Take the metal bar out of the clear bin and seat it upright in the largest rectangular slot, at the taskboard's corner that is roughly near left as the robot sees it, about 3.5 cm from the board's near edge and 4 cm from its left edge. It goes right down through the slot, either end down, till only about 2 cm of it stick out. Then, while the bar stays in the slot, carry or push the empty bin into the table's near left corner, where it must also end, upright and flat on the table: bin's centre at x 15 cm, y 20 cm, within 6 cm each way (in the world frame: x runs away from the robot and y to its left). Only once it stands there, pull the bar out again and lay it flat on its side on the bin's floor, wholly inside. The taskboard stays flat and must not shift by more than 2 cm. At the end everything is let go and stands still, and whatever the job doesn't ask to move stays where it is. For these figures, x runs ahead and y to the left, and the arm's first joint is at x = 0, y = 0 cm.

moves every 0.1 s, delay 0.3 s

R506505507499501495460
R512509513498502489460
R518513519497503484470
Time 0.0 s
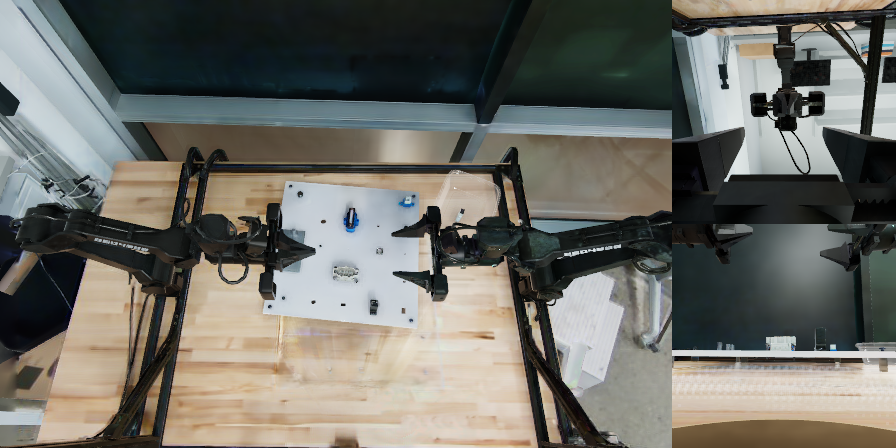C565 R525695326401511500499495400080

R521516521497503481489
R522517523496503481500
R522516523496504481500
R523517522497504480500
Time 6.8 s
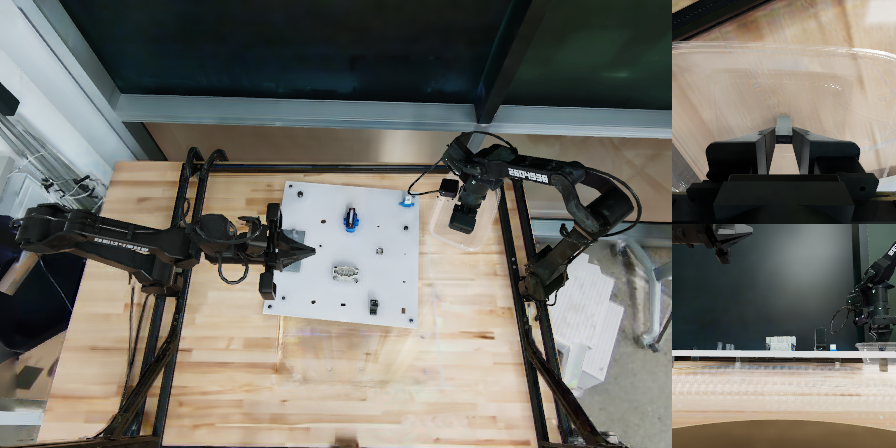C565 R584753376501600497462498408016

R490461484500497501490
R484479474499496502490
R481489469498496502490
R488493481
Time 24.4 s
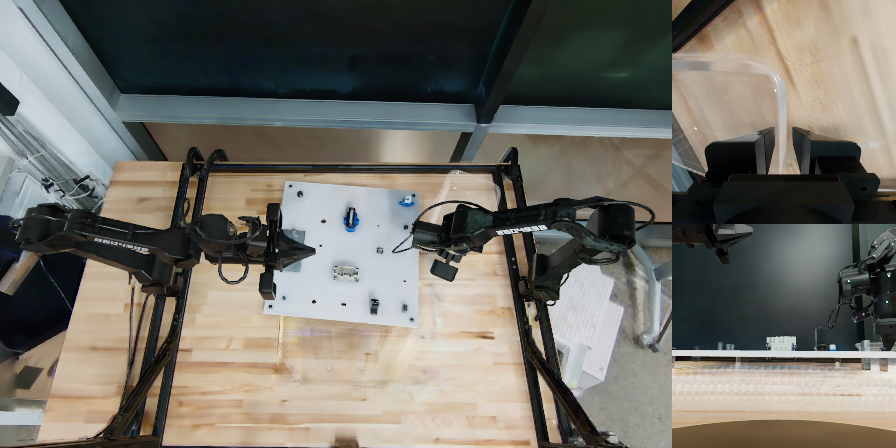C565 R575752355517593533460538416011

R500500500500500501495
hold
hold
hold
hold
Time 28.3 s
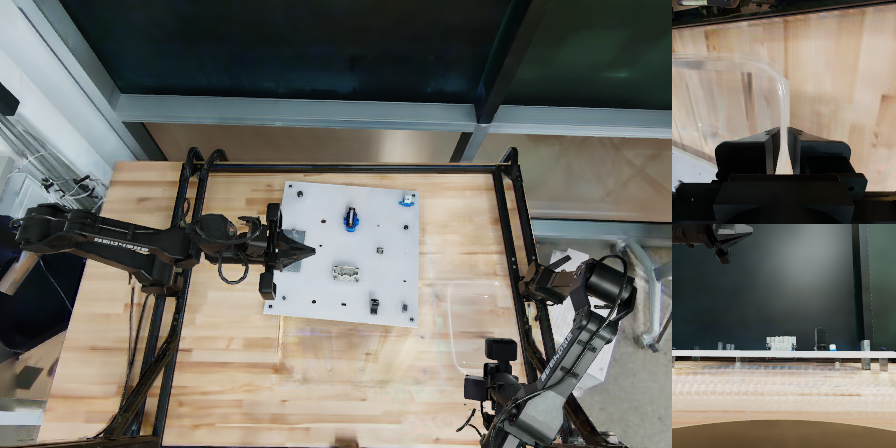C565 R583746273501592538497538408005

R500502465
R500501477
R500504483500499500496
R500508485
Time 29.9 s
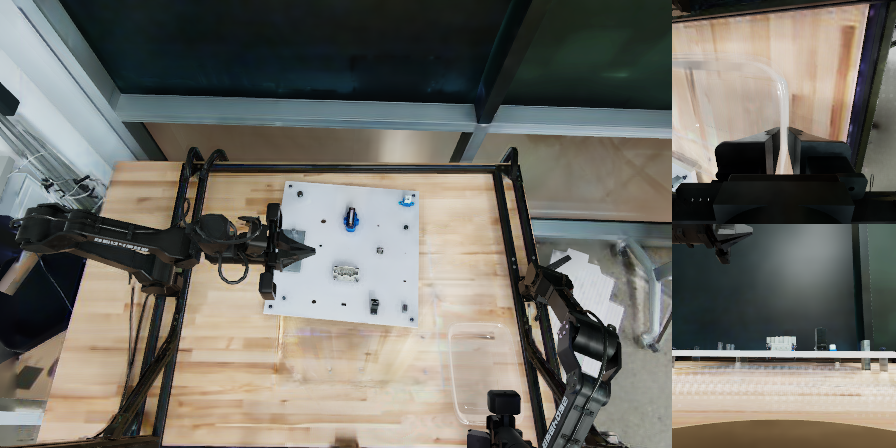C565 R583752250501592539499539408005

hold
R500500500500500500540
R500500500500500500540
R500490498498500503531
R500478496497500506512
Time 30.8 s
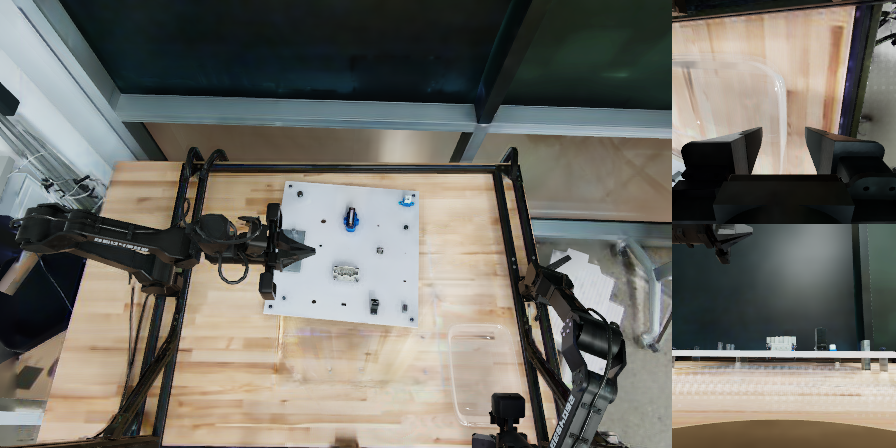C565 R583748248496593536497536407043

R480500533496499510500
R486499522497499507500
R486499522497499507500
R483499527497499508500
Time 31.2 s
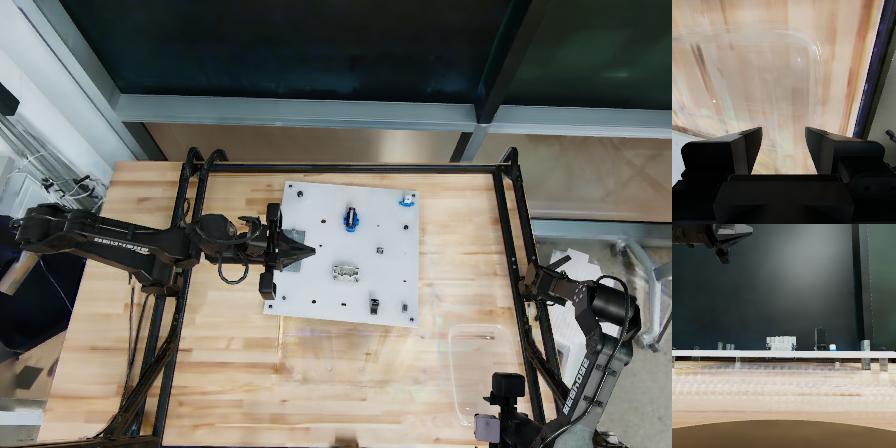C565 R577741257479593529493528404043

R480499533497499510500
R485499521497499507500
R486499522497499507500
R483499526496499508500
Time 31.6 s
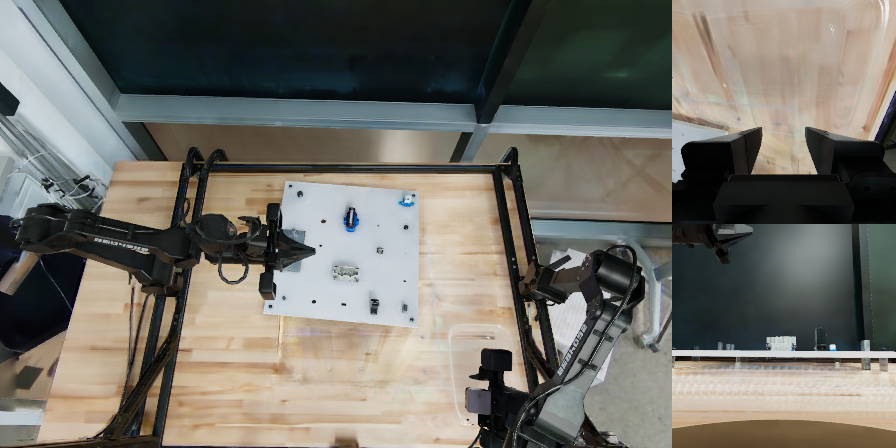C565 R570741267469592524492523403043

R480500533496499509500
R486499522498499507500
R487499522498499507500
R483498526496499509500
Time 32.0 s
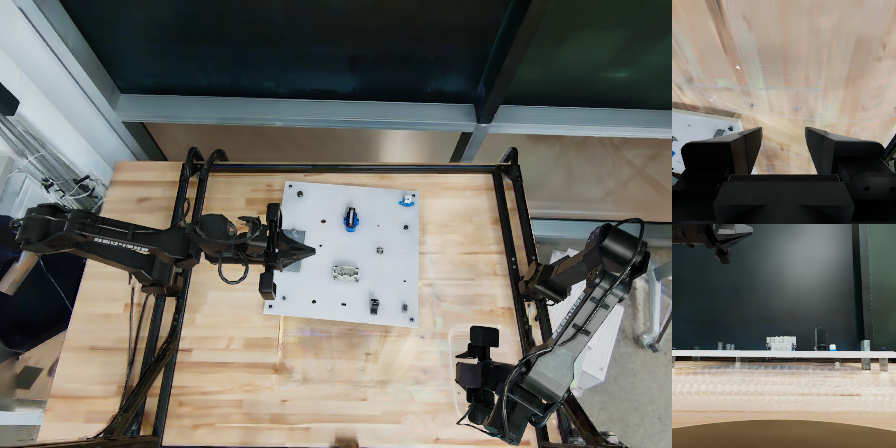C565 R564740277459589519491517402043

R479499533496499510500
R486499522498499507500
R487499522497499507500
R483498526496498508500
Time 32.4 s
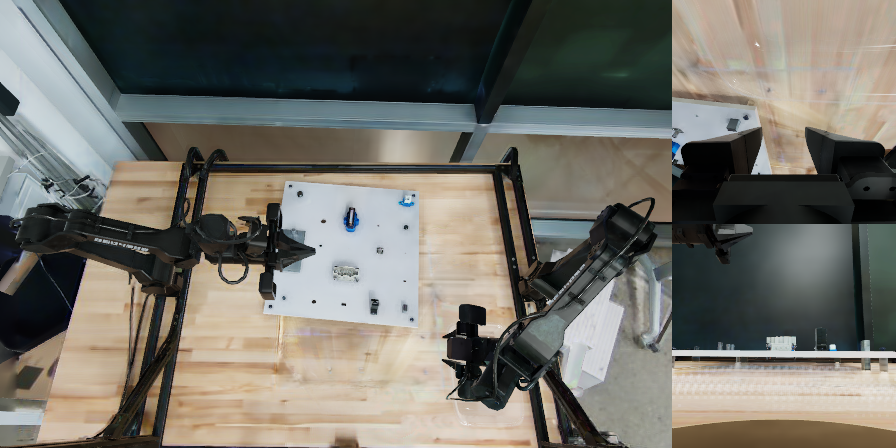C565 R557740288449585515491512401043

R480499533496499509500
R487499522498499507500
R487505521498499507500
R482509523497499507500
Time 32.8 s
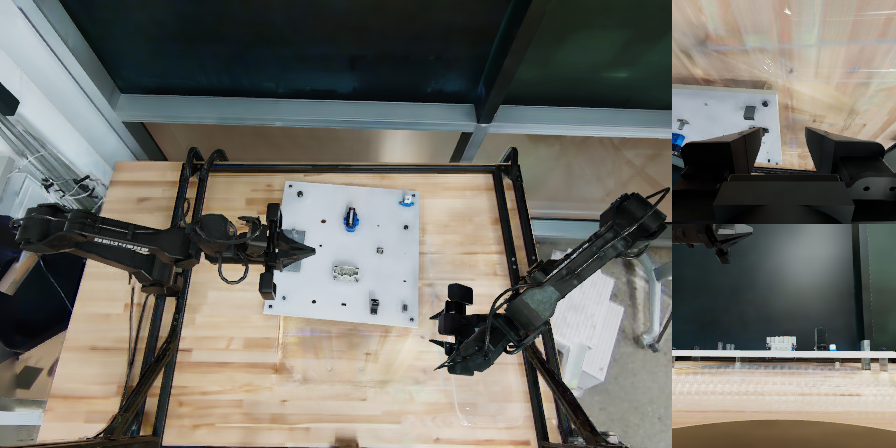C565 R551740298440580510492506401043

R480510527497499508500
R487506517498499505500
R492511508
R494515502
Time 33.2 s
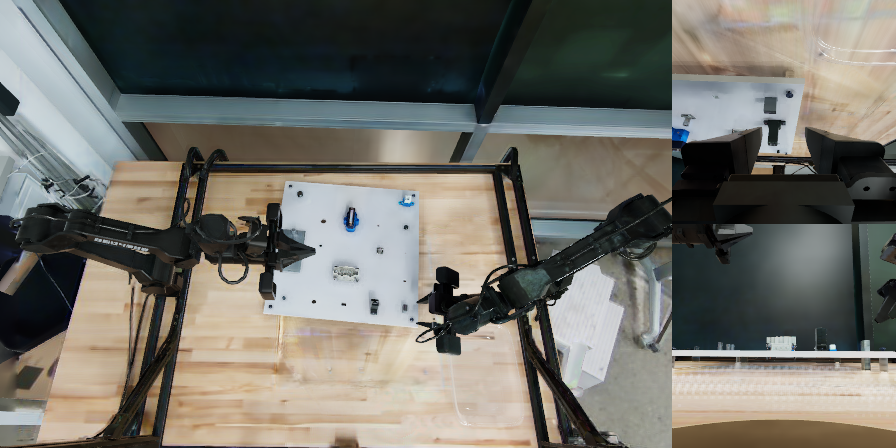C565 R544742307433574506492501400043

R495516502
R496513501
R496511501
R497508501
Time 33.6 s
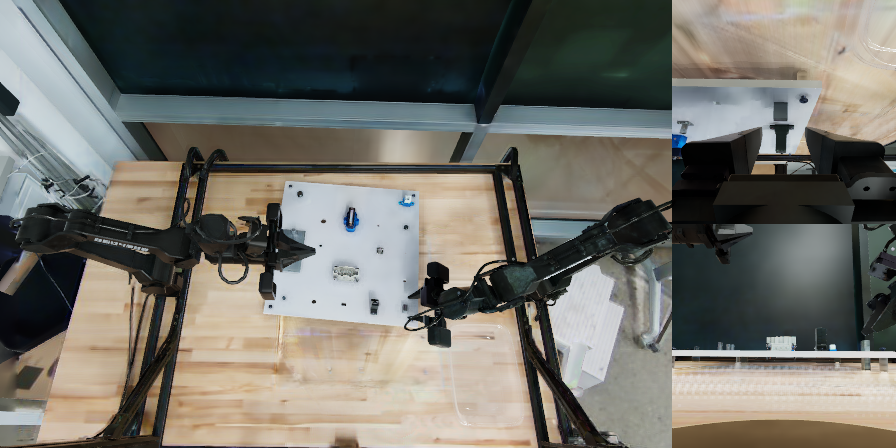C565 R541747310431572505493499400043

R498507501
R498506500500500501500
R498505500
R498505501
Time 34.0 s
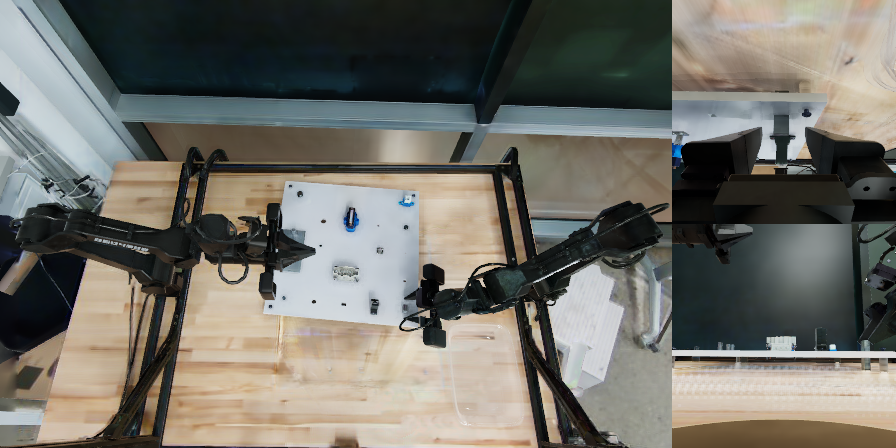C565 R540751311431572505493499400043

R498505501
R499504501
hold
hold
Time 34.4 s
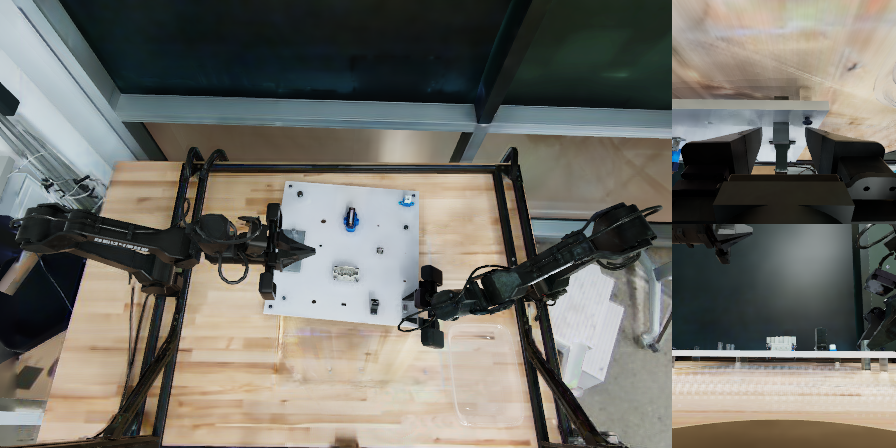C565 R539754311430571505492499400043

hold
hold
R501500501500500500460
R501500500500500500460
R500500500500500500469
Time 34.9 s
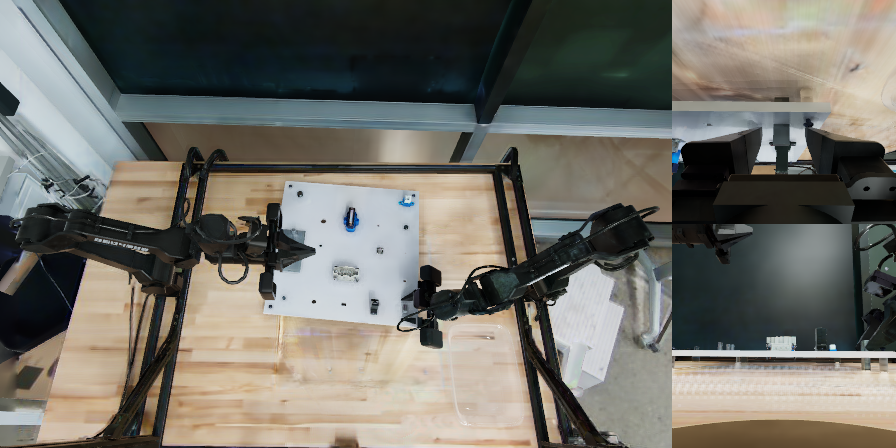C565 R538754311430571504492499400043

R500500500500500500485
R500500500500500500485
R500500500500500500485
hold
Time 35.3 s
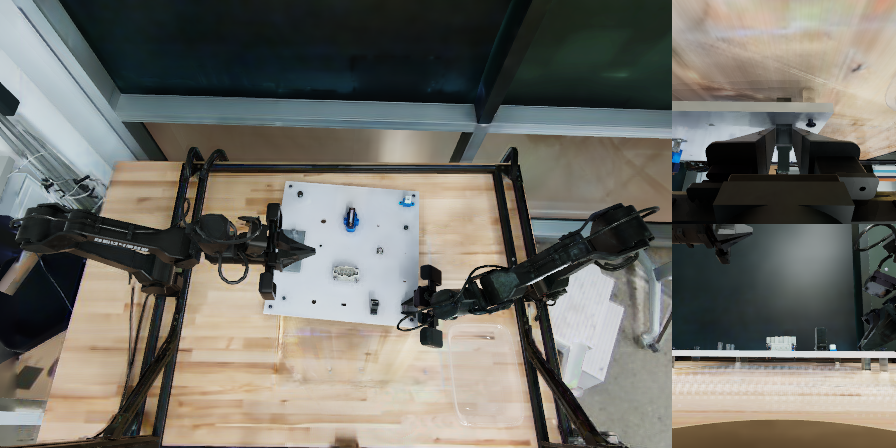C565 R538754311430571505492499400016

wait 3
R500490500
R501480500
R500465499
R501457499499500499490
R510464490499499492490
R520475482499499486490
R516487485499499490490
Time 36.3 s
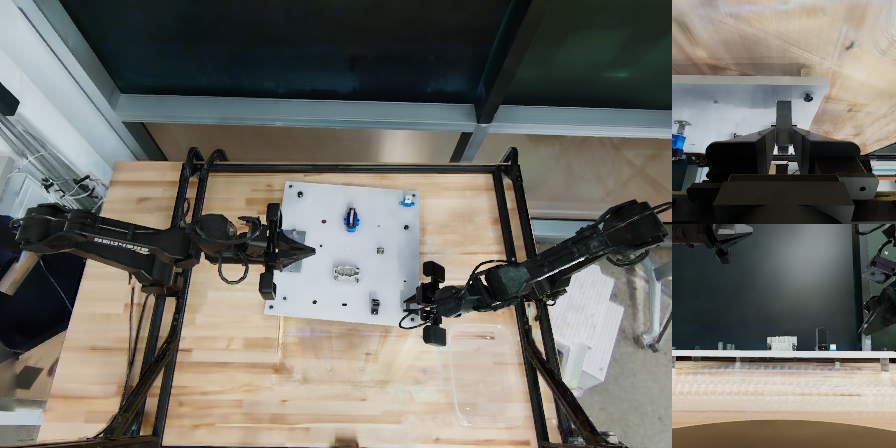C565 R539745311431572505493499400016

R517492485499499489490
R521495481499499484490
R526494475499499481490
R528497476499500481490
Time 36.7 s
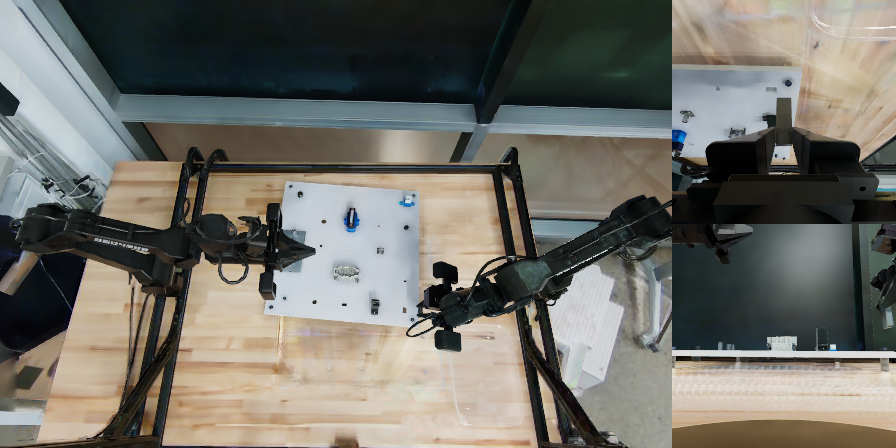C565 R545736306442581503494499400016

R527499475499499482490
R528502475498499481490
R518502484499499488490
R517504484499499489490
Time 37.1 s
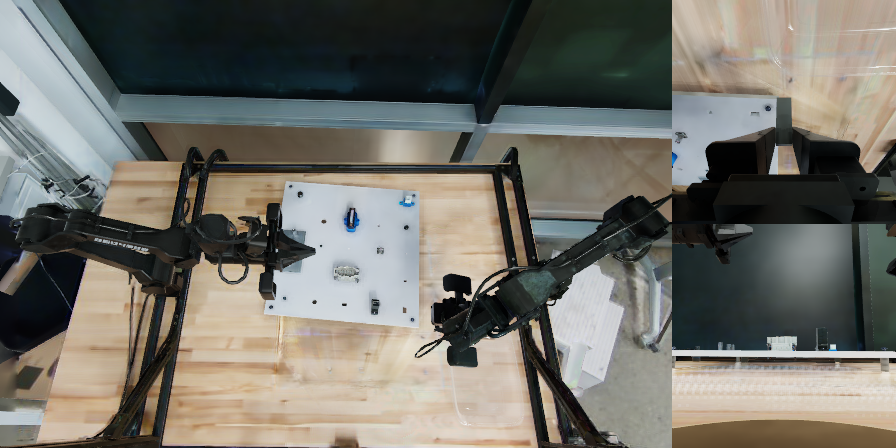C565 R556735297464593502495500400016

R521507480499499487490
R519505482499499489490
R520508483499500488490
R522511480500500487490
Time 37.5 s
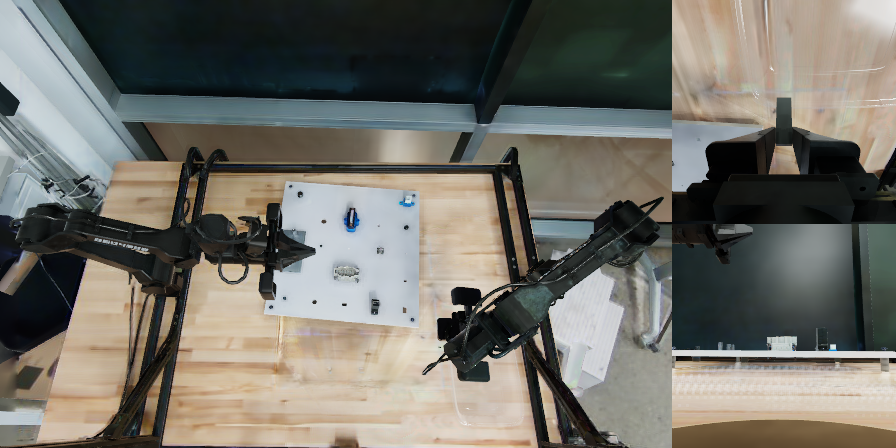C565 R564737289483599501497500400016

R521510481499499488490
R518513482499500489490
R518519482499500488490
R520520482499499488490
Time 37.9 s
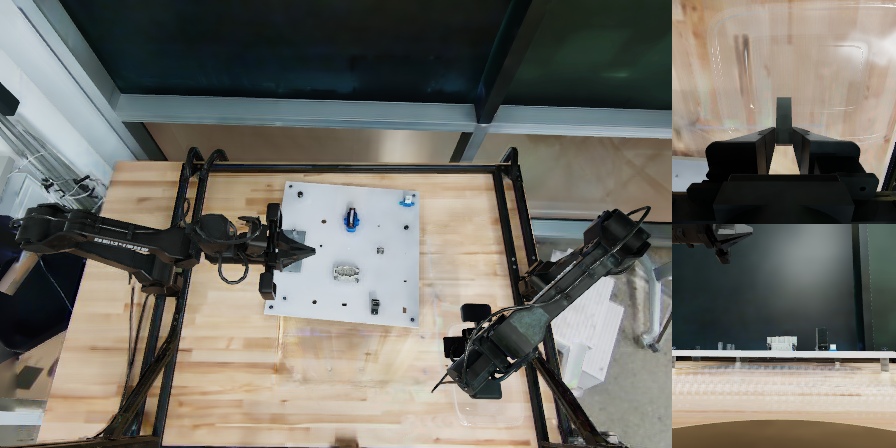C565 R572740283499600500497500400016

R511522488499500493490
R503523495
R500522498
R500517498
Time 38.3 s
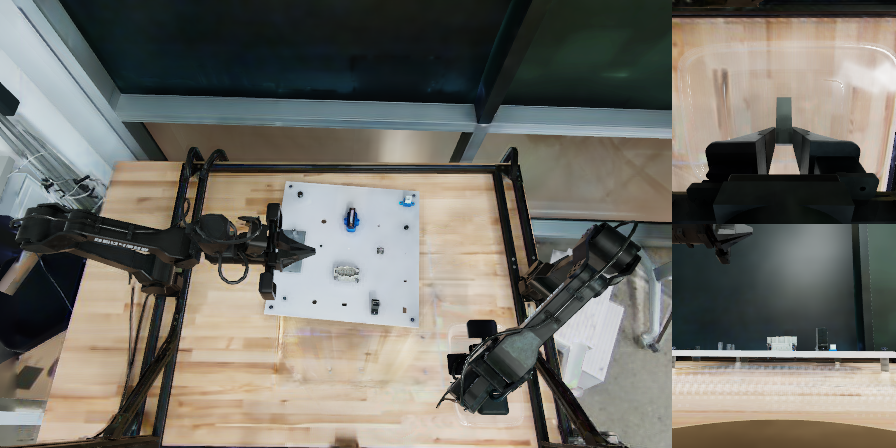C565 R581748275517599499498499400016

R500513499
R498510499
R496508500
R496507500
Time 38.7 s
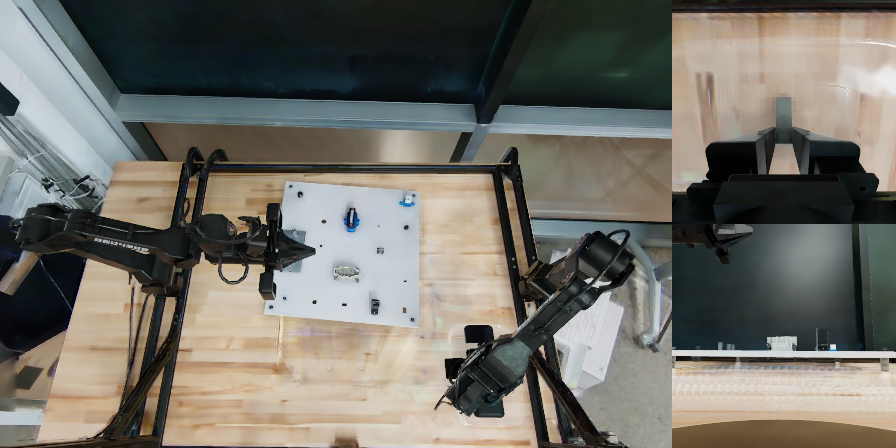C565 R582756274518598498498499400016

R497507500
R497507500
R497507500
R497507500
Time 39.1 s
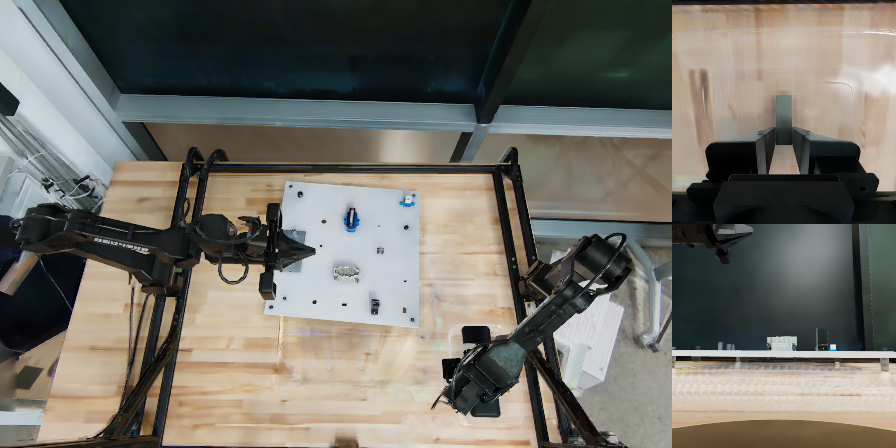C565 R581758274518598498497498400016

R498505500
R499503500
hold
hold
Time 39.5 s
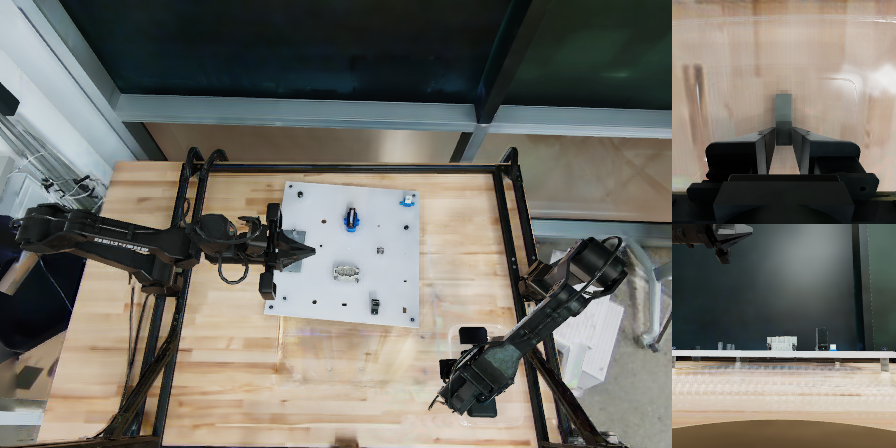C565 R580760274518598498497498400016

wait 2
R500500500500500500521
R499500500500500500521
R499489500500500500518
R500478500500500501505
R498465499500500506500
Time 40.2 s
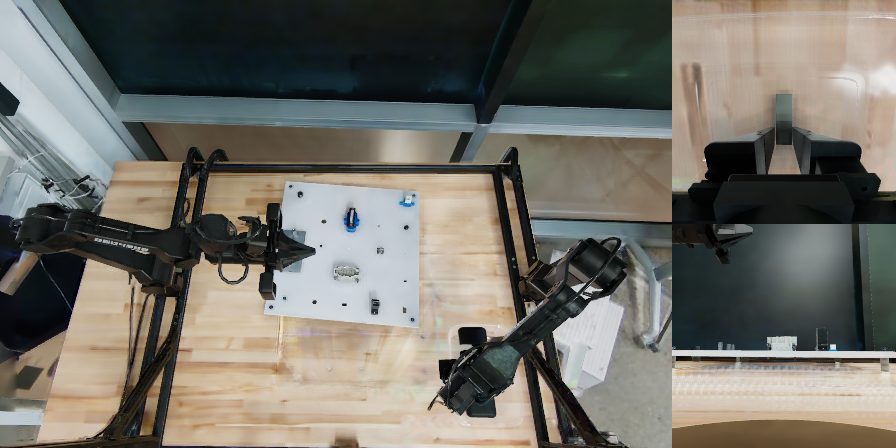C565 R580761274518598498497499400024

R500457500500500509500
R499451500500500512500
R499450501500500512500
R499469500500500508500
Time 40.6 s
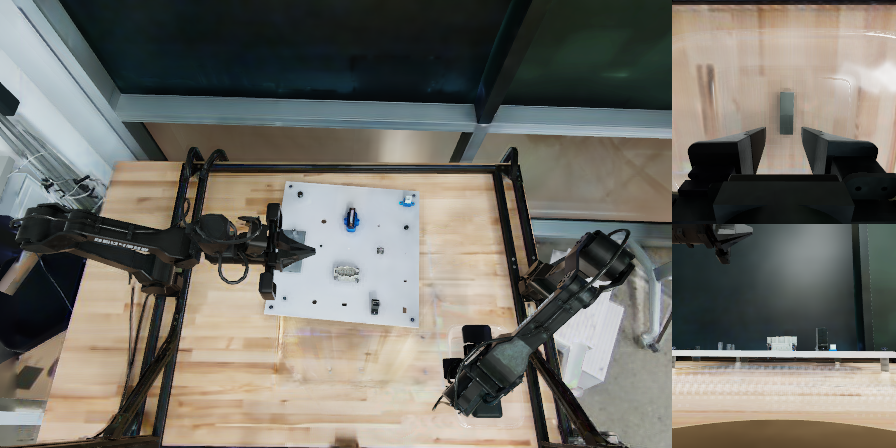C565 R580751274513599498498499400036

R500489500
hold
hold
hold
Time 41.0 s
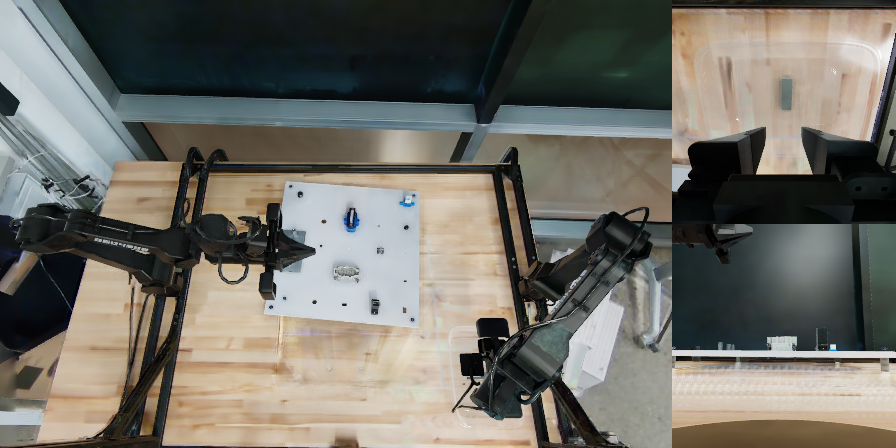C565 R579736274500600499499499400036

hold
hold
hold
hold
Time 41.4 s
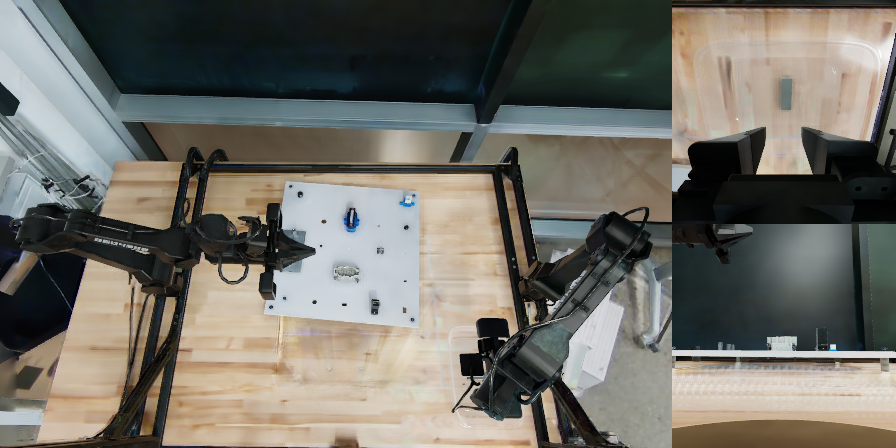C565 R579737274500600499499499400036

hold
hold
hold
hold
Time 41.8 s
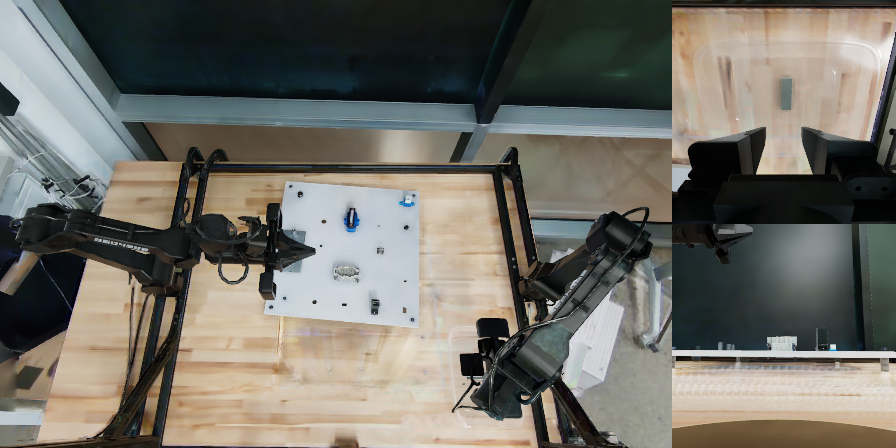C565 R579736274500600499499499400036

hold
hold
hold
hold
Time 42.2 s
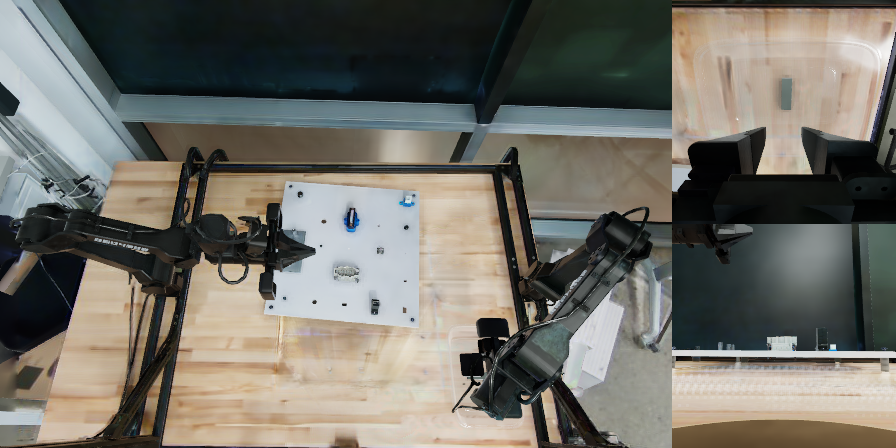C565 R579736274500600499499499400036

done
